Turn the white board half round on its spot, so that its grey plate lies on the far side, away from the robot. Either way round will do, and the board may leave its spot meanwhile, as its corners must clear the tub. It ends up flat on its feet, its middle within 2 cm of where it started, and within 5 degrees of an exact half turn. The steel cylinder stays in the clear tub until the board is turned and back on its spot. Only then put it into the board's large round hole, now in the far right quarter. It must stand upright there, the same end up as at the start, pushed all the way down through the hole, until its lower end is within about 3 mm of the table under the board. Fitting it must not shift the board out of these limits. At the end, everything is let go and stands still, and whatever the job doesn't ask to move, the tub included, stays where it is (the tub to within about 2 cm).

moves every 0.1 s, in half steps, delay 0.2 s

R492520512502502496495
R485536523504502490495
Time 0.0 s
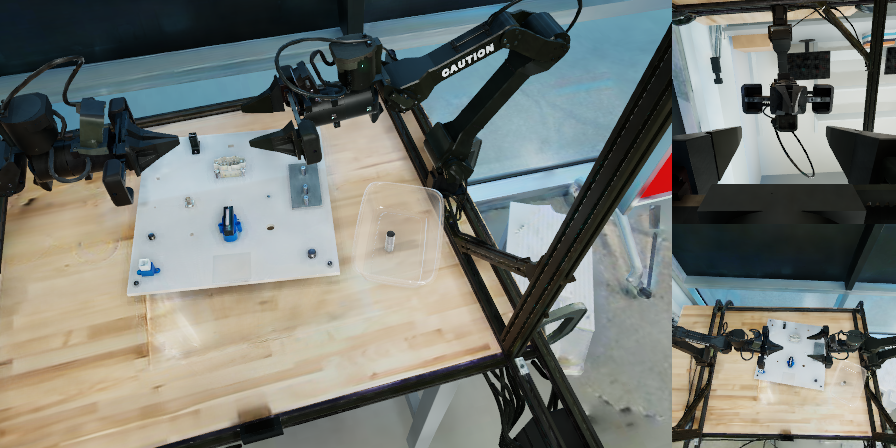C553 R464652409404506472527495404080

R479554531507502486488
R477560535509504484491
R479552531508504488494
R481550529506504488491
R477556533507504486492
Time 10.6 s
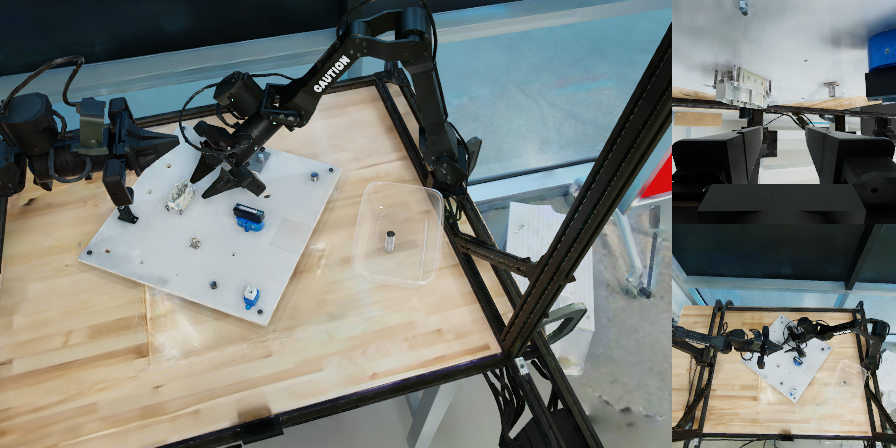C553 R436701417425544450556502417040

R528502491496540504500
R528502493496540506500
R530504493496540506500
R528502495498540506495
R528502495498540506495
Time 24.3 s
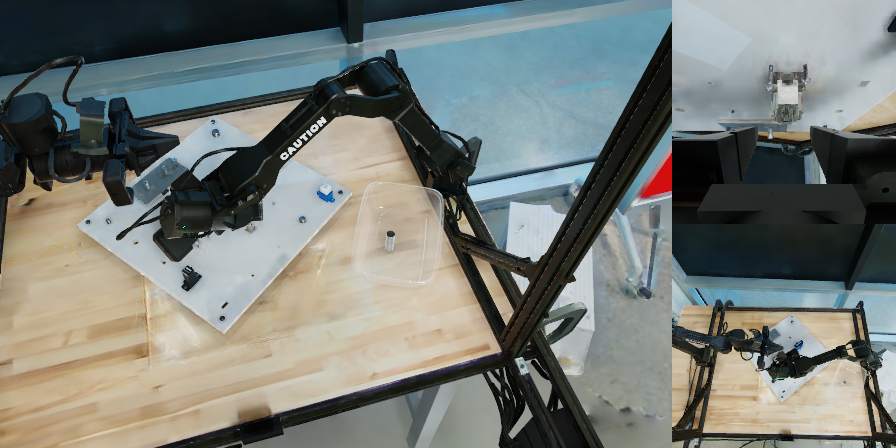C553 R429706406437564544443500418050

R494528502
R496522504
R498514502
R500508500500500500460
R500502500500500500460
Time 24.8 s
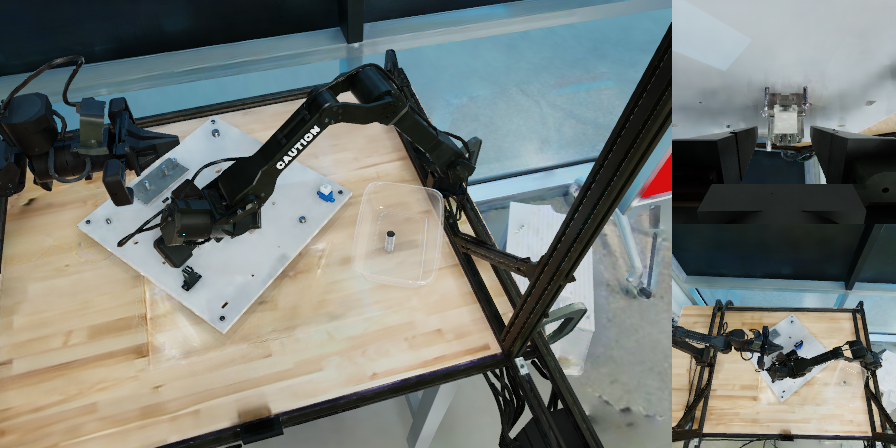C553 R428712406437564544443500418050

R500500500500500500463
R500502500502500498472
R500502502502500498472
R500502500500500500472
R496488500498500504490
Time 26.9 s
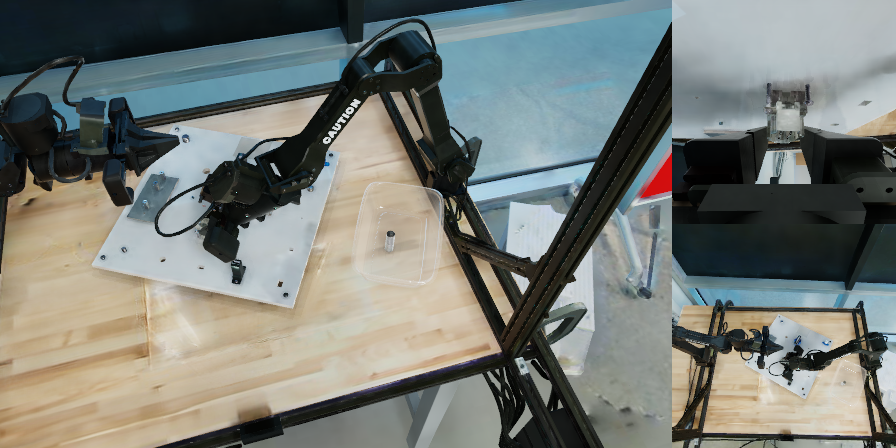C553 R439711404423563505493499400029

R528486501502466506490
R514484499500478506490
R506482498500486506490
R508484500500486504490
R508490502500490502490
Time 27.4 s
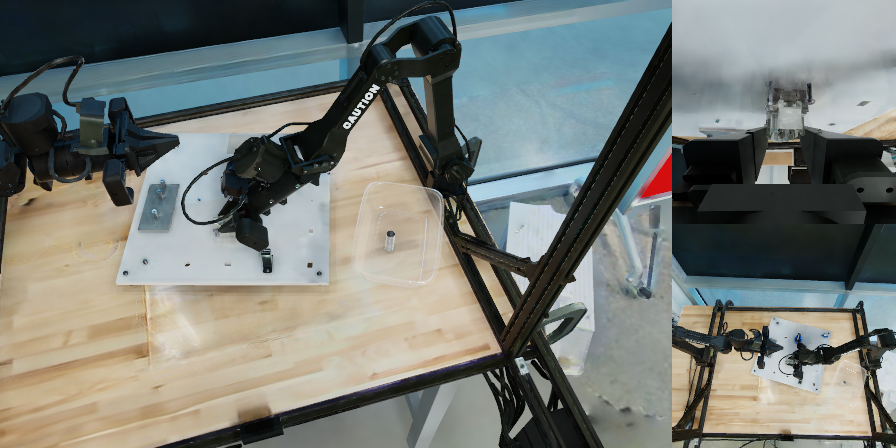C553 R446711404423563488515500401029

R502496500
R498498496500498502490
R500502498500498500490
R500500498500500498490
R502506500
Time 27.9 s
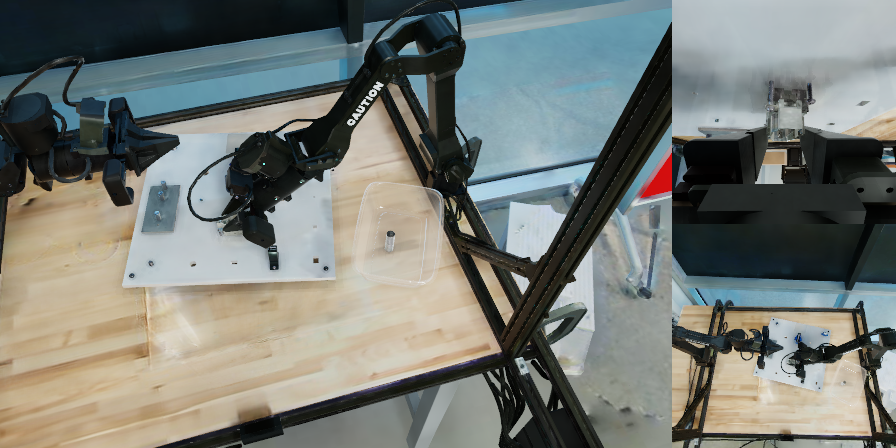C553 R447711405424563485519500402029

R502508498
R502506498
R502504498
hold
R502504498
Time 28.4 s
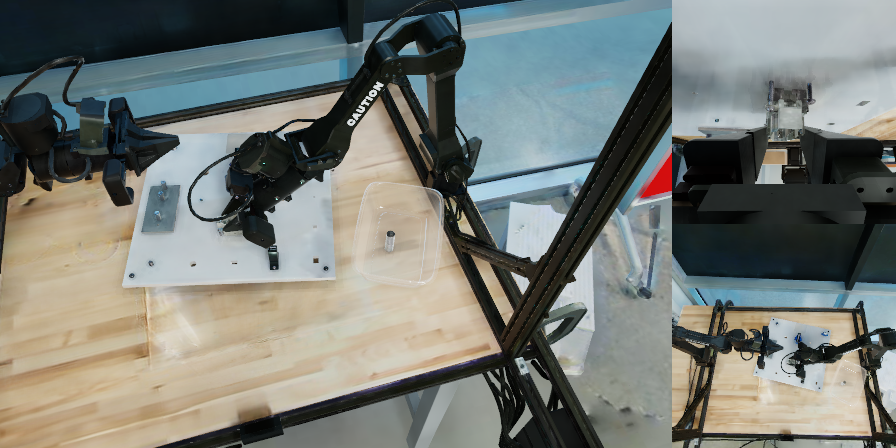C553 R447711405424563485519500402029

hold
R502504498
R502504500
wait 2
R502504500
R502504498
R502504498
hold
R496492498
R492482496498498504490
R490478496498500508490
R488474496498500510490
R492480496498494508490
R494480494498490506490
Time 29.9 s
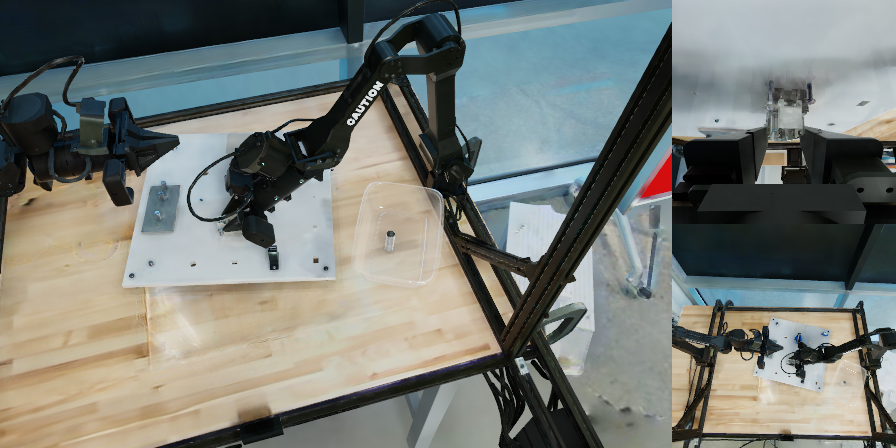C553 R447711405424563485519500402029

R496482494500488506490
R494480492500488506490
R500492496500492502490
R498494496500496500490
R500498500
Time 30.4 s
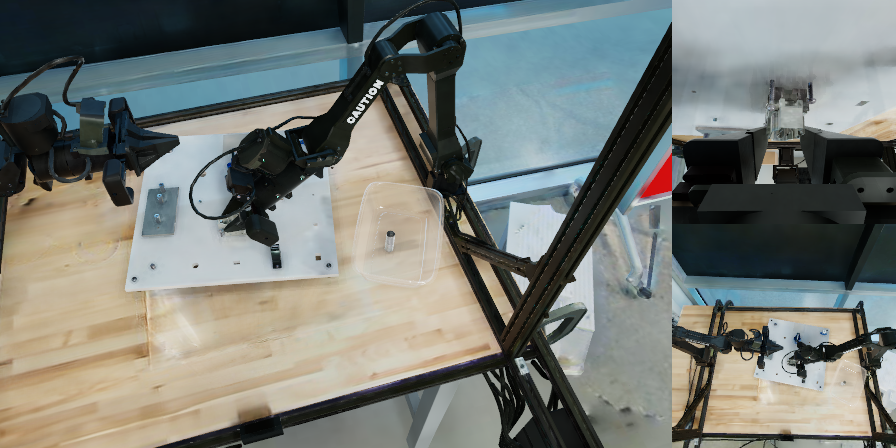C553 R448711404425563480526500404029

R496494498
R498498498500500500490
R500500496
R502504498500500498490
R502506500
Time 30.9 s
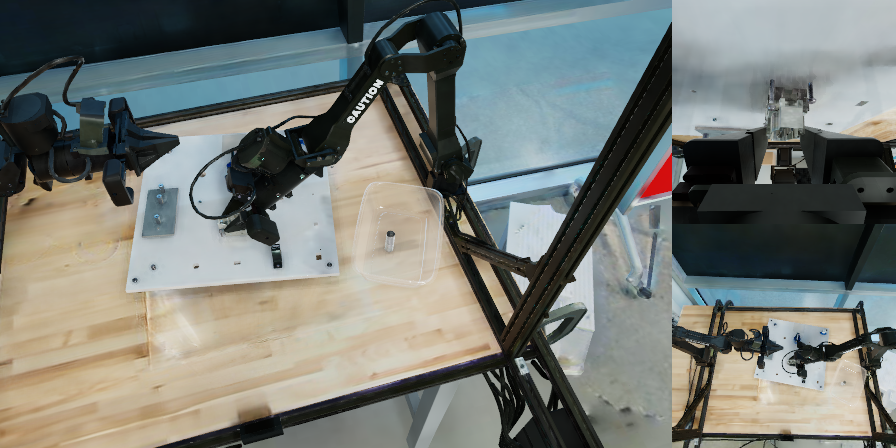C553 R448711404425563479527500404029

R502504500
hold
hold
hold
R502504498
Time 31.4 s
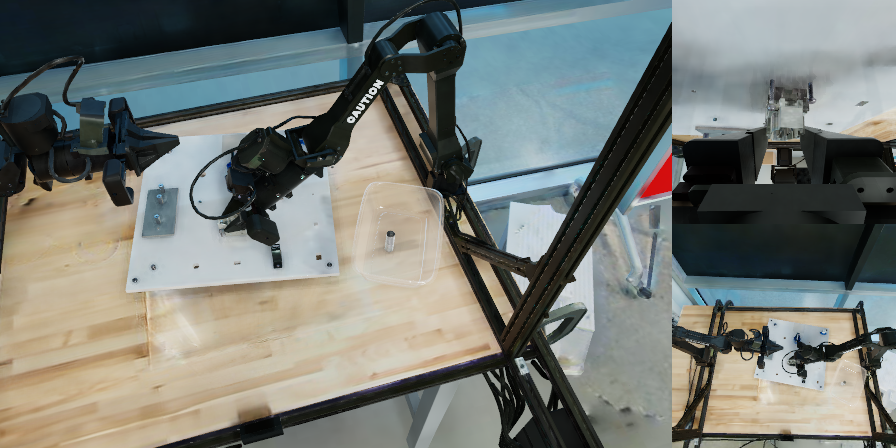C553 R448711404425563479527500404029

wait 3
R502502498500498498525
R502502500500498498525
R500502498500500500521
R496496500
hold
R498494504
R498496502
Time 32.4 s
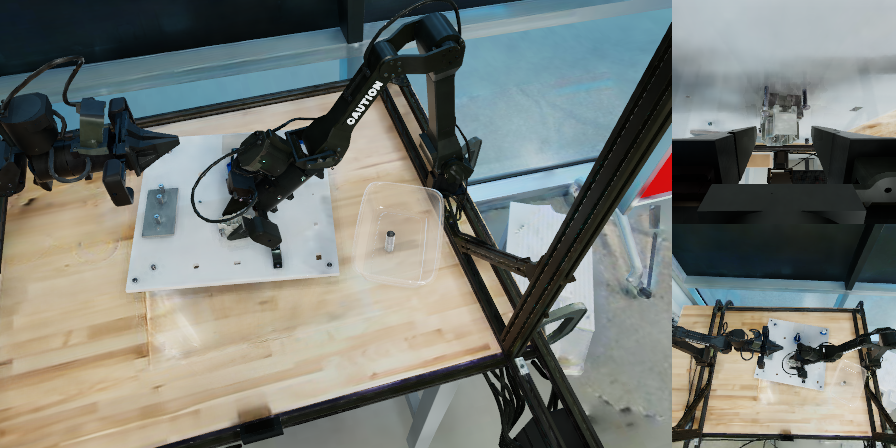C553 R449712403426564478529500404052

R508472506
R520450509
R544452506502494498500
R560466500502488496500
R562476498502488496500
R564484497502486496492
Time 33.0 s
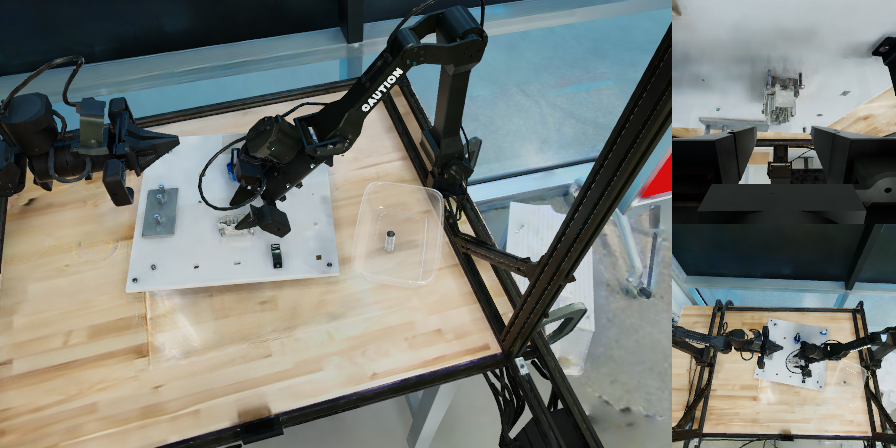C553 R457704404428566476532500405052

R570492495504484494492
R570496495504482494495
R568494495504484496495
R570496495502484494495
R570494495502484494500
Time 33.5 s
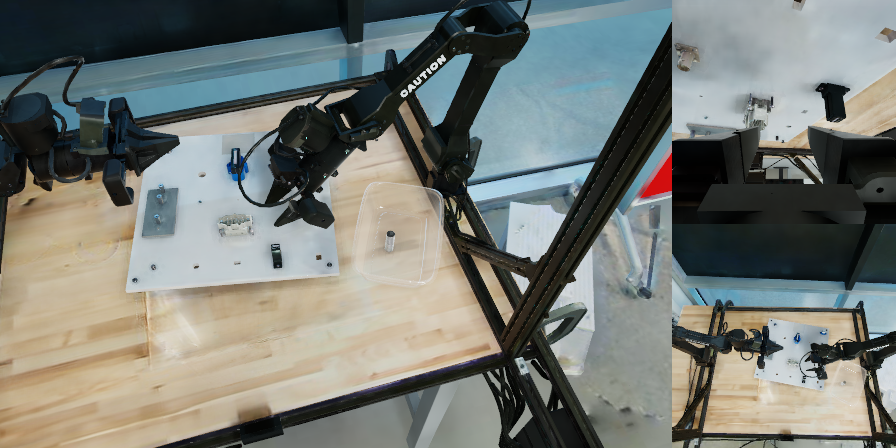C553 R474702403436570468545500411043

R570494495504484494500
R568494495504484496500
R568494495504484496500
R570498495504484496500
R570496495504482496500
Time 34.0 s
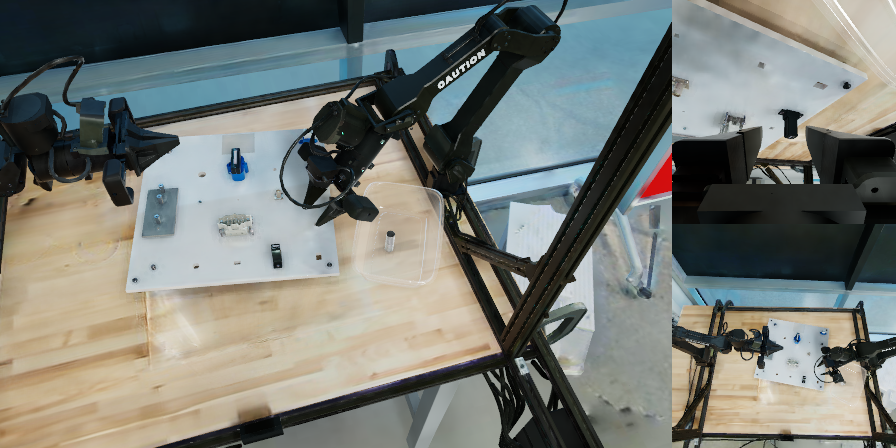C553 R492701401445574461557500418041

R570496497504484496500
R568494495504484496500
R570496495504484496500
R566496495504484496500
R540498498502490498500
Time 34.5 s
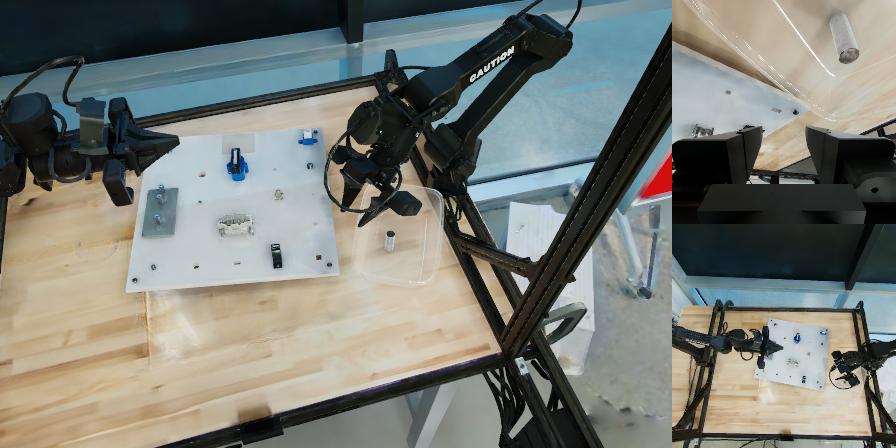C553 R511701399456578456570499429041

R530502497502494500500
R530506497502494500500
R530508497502494500500
R522504501502496500500
R520502499500496500500
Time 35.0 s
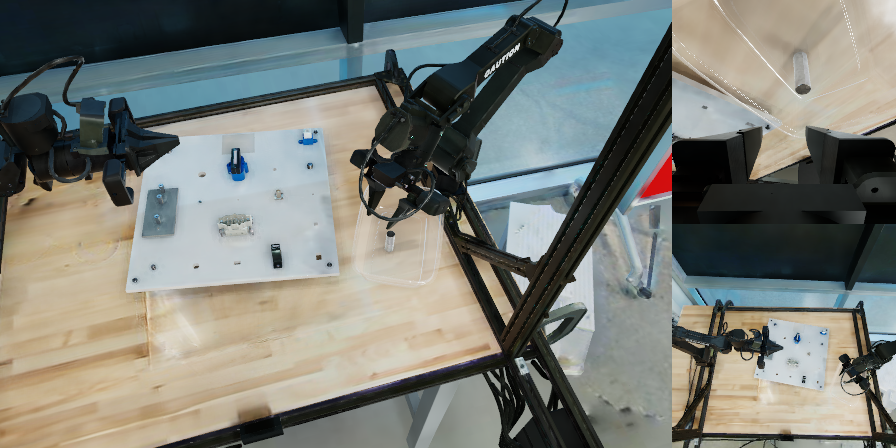C553 R520702399461580455575500434041

R514502499500498500500
R512502498
R508498498500498502500
R508500500
R508502502500498500500
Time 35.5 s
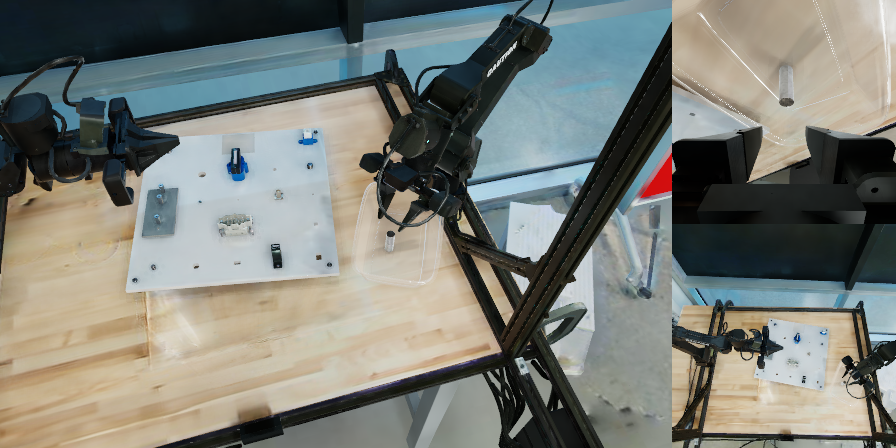C553 R525703398463581454577499437041

R508500500
hold
hold
R496498500
hold
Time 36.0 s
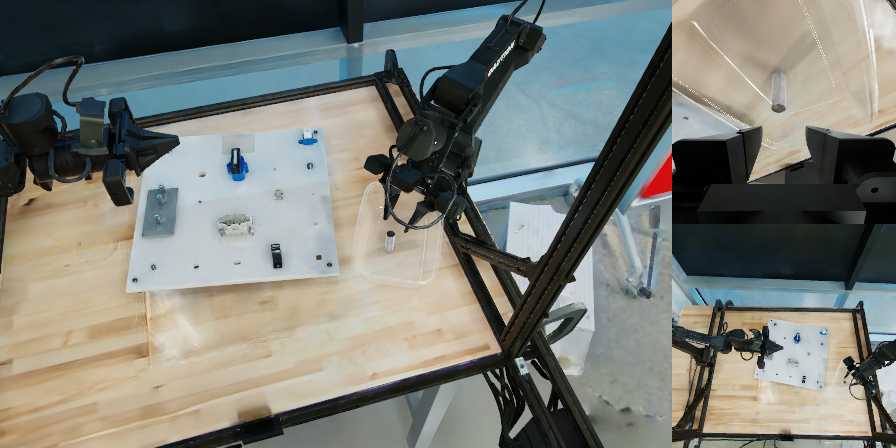C553 R527704398465581454579499438041

R498496500
hold
hold
hold
hold
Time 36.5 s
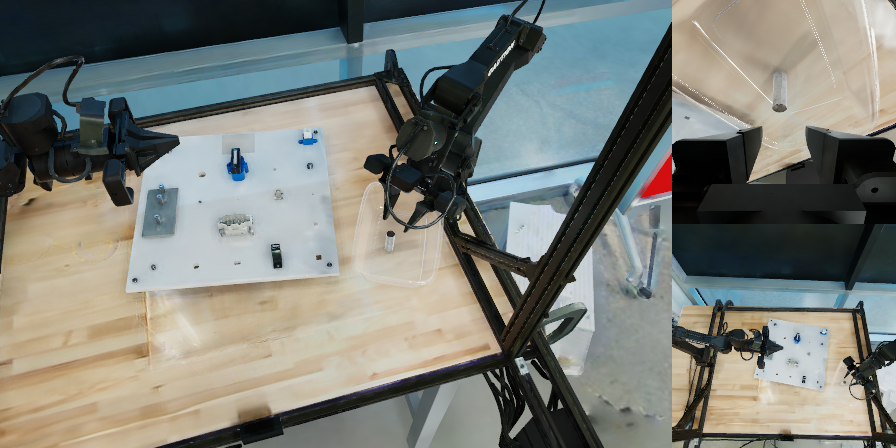C553 R527704398464581454578500438041

hold
R496518498
R494538498
R494548498
R494550498
R496534498
R498518500
R500506500500502500460
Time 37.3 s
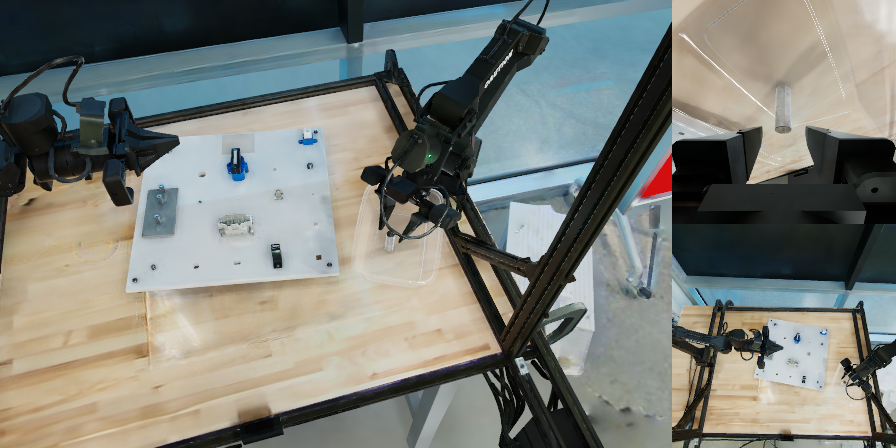C553 R525712398462579453578500437041

R500504500500502500460
R502502500500500500474
R500500500500500500486
R500500498500498500486
R502502500502498500486
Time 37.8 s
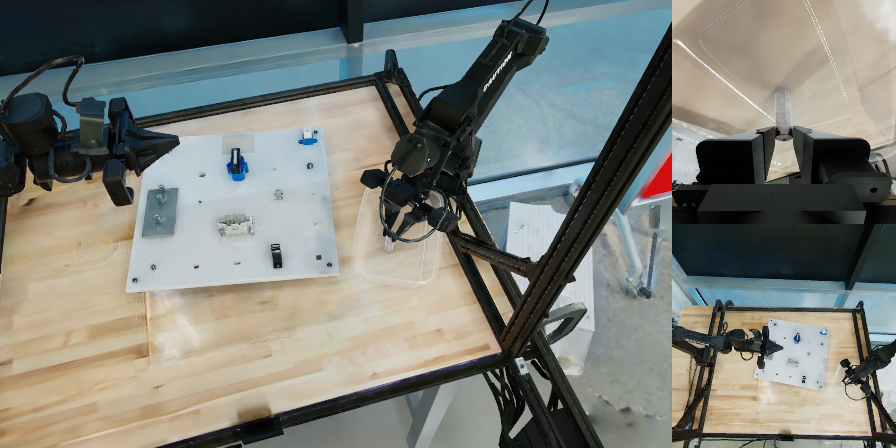C553 R525713398462579453577499437016

R500482500
R500464500
R500442500
R500430502
R500422500
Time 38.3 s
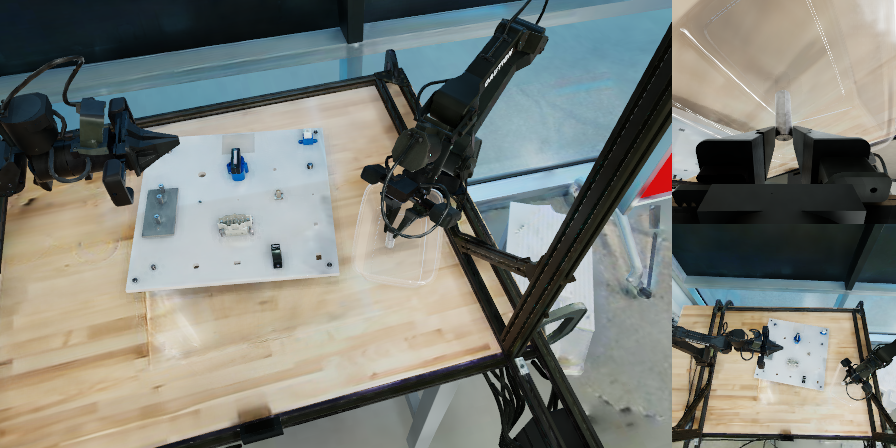C553 R525707398462580453578500437016

R498424500
R500454500
R500484500
hold
hold
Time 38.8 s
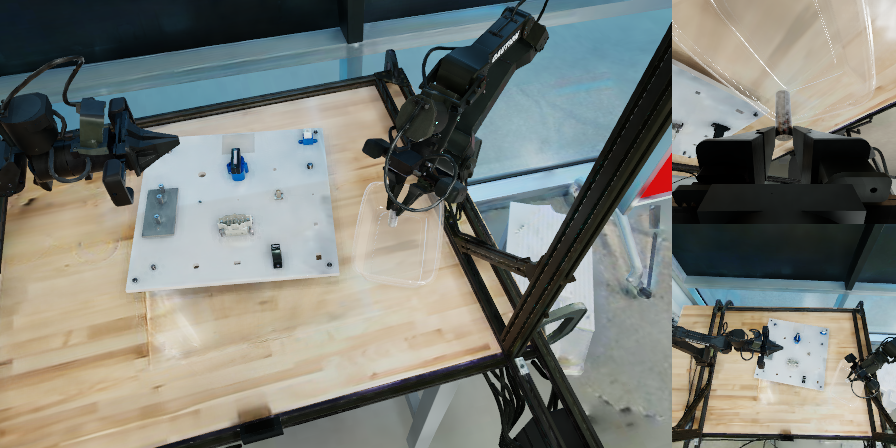C553 R525694398462580453578500437016

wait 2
R476500511498508502490
R451500524498514504490
R435500533498520506490
R435500533498520506490
R433500535500520506490
R461502520500510502490
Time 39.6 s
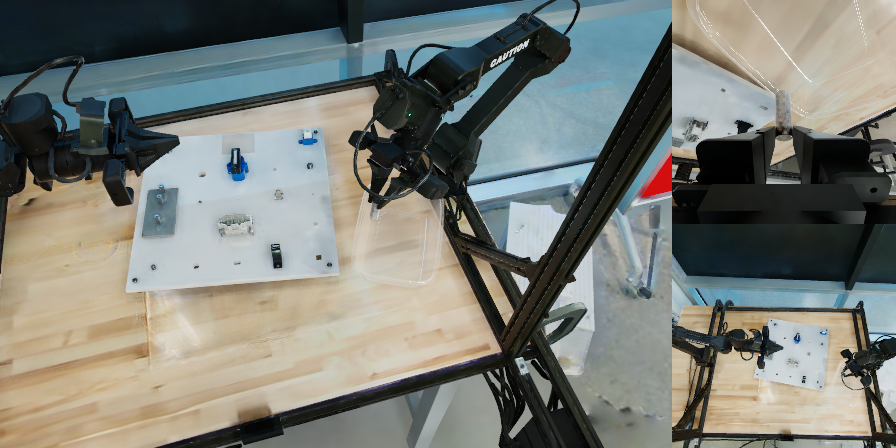C553 R514694404454578457569501428016

R459500520500512504490
R447500526498516504490
R433498535498520506490
R435502533498520504490
R433496533498520506490
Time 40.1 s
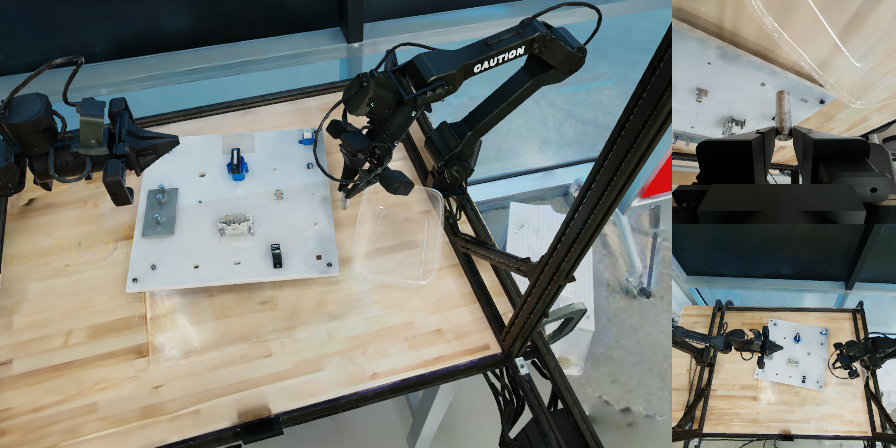C553 R500695410447577464558502419016

R433498533498520506490
R433498533498520506490
R433498533496522506490
R433498535496522506490
R431496535498520508490
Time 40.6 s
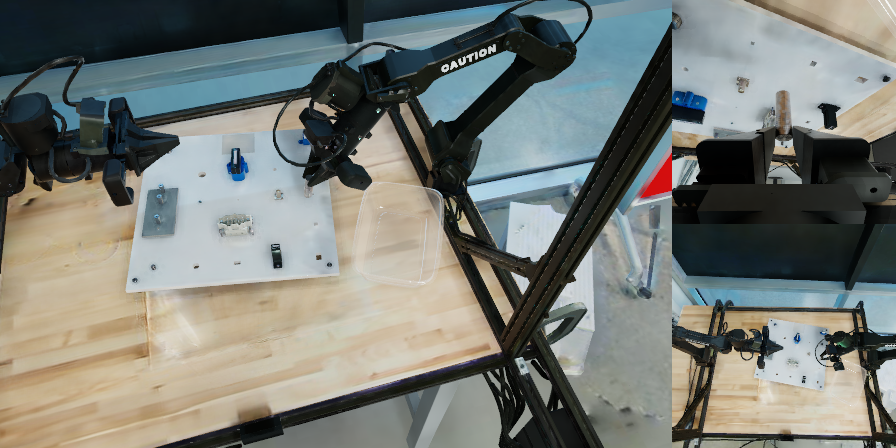C553 R483695418438573472543503410016

R433498535498520506490
R433498535498520506490
R433498533498520506490
R433496535498522506490
R433494535498522506490
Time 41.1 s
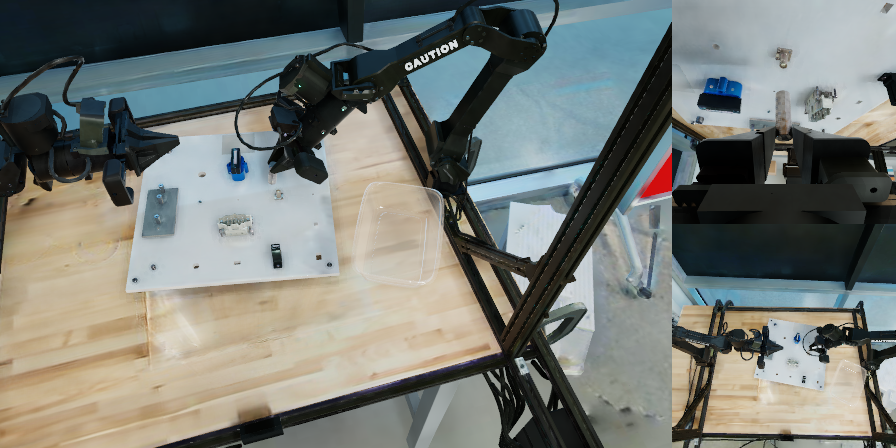C553 R466695427430569482527502404016

R433498535498520506490
R431494535498520508490
R433496535498522508490
R459498522498514504490
R459504520498512504490
